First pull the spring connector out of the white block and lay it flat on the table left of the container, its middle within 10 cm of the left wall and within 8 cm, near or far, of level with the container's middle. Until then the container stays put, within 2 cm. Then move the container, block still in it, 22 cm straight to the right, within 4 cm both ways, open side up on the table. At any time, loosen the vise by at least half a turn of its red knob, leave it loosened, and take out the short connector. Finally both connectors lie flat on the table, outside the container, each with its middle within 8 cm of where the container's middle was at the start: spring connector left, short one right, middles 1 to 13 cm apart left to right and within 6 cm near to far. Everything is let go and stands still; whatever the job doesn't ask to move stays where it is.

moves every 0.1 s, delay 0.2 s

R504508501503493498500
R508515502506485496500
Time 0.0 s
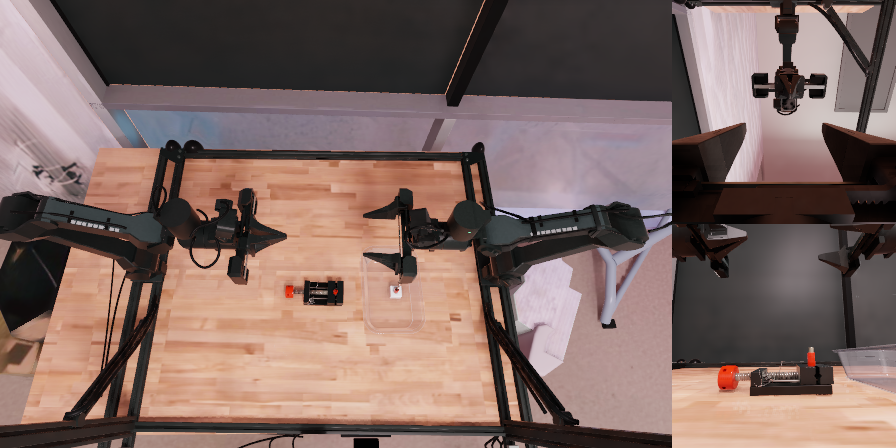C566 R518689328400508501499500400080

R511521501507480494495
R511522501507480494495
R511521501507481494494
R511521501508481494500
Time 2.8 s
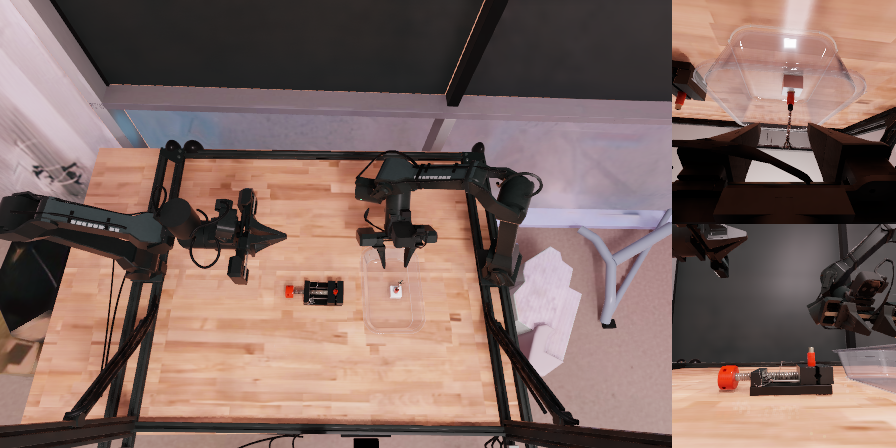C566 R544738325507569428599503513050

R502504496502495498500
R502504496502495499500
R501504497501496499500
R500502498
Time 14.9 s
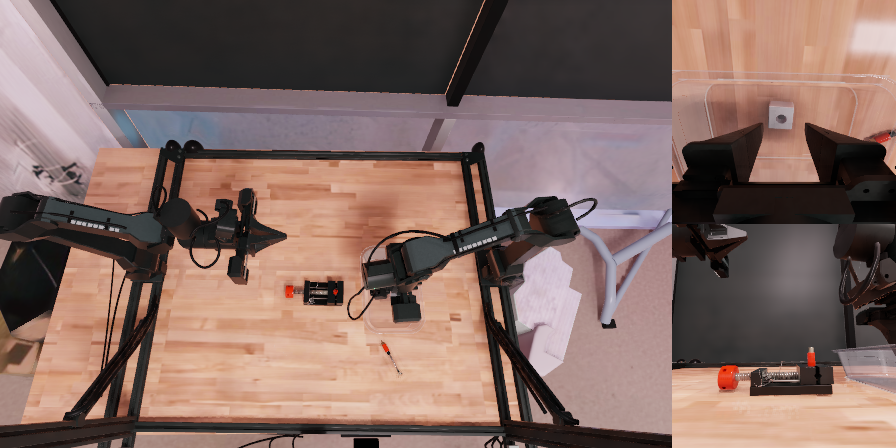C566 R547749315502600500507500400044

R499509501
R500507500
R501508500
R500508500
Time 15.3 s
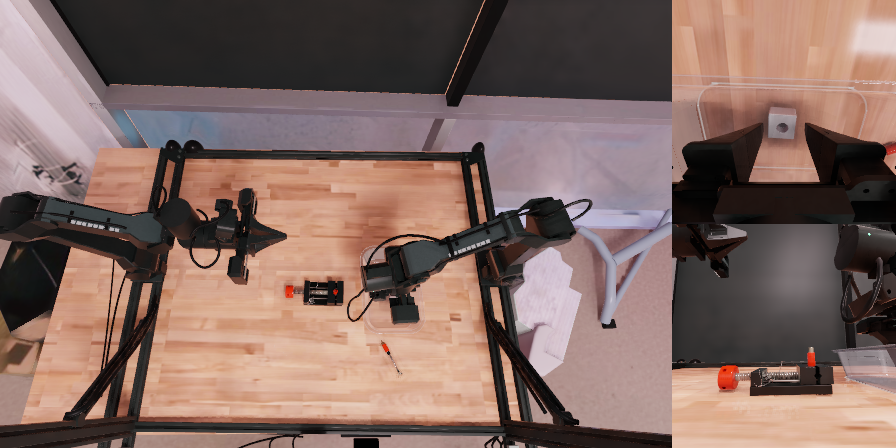C566 R547754315502600500507500400044

R500505500
R500502499500500500467
R500501499500500500467
R500501500500500500478
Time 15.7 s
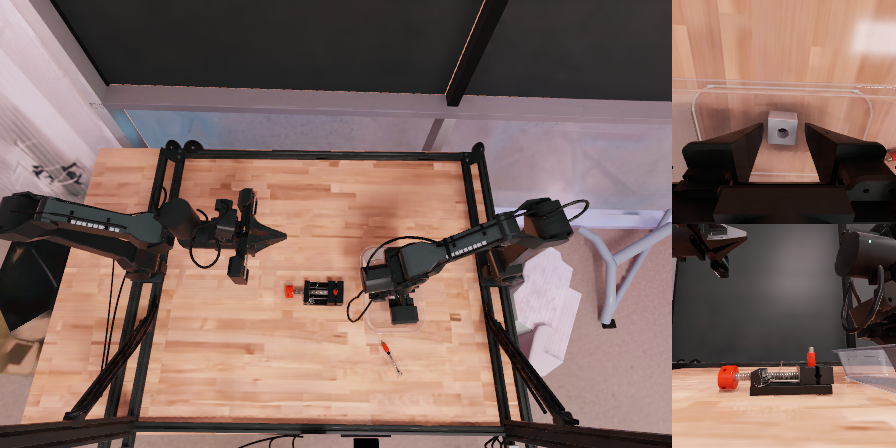C566 R547756315502600500507500400032

R500501501500500500482
R500500500500500500482
R501500500500500499482
R500495500
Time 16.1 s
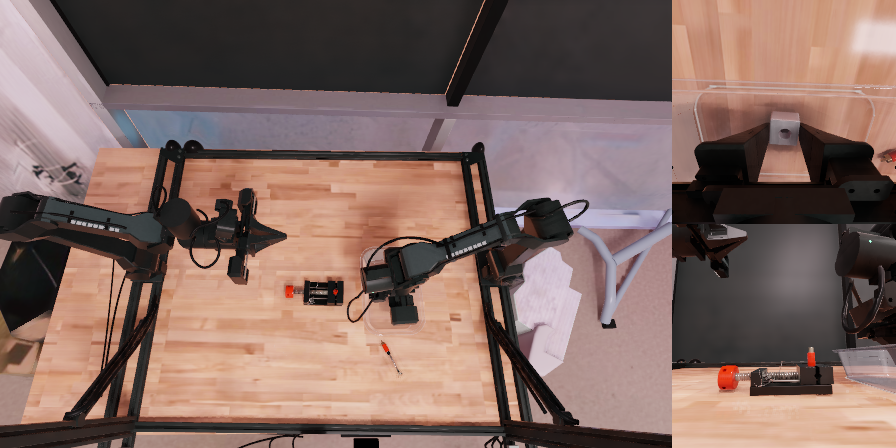C566 R547756315502600500507500400030

R500490500
R500493500
R499497499
hold
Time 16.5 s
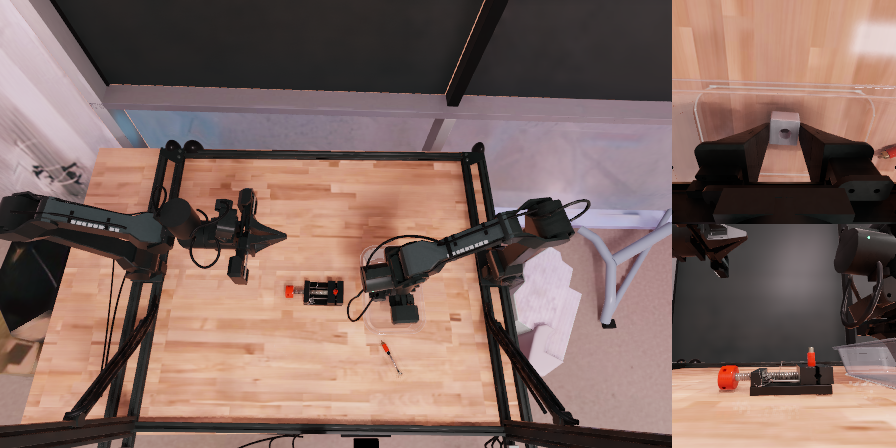C566 R547754316503600500507500400030

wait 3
R499500513
R499500526
R500500534
R499500536
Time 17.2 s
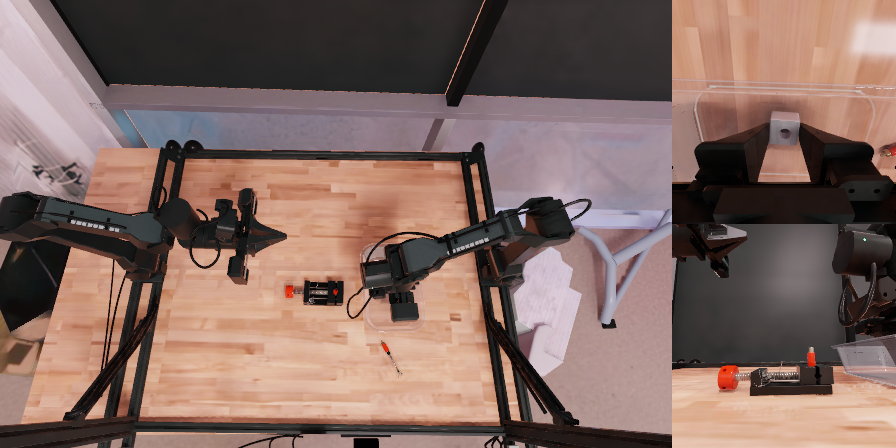C566 R547753320502600499506499400030

R499500534
R500500534
R499500535
R499500535
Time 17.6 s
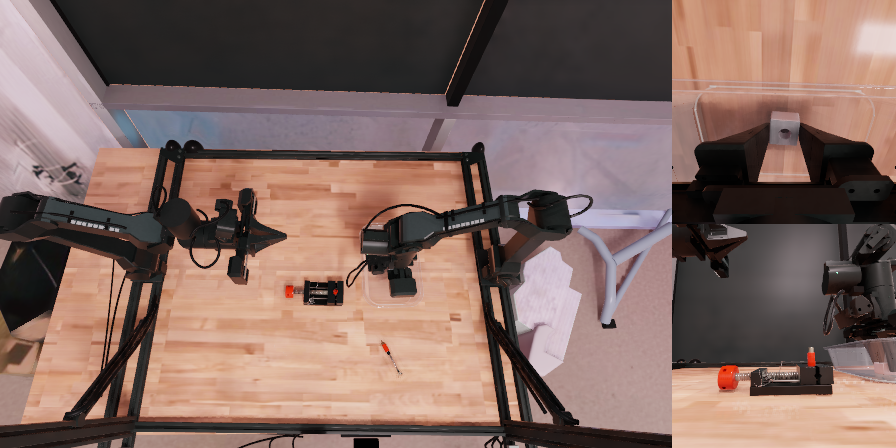C566 R547753334502600500506499400030

R499500535
R499500535
R498499534
R499500532
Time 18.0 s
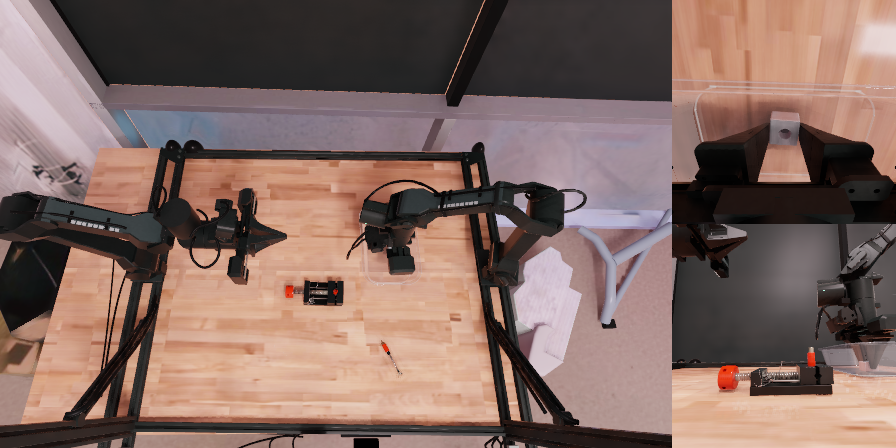C566 R547753349502600499506499400030

R499500529
R500500525
R499500520
R499499514
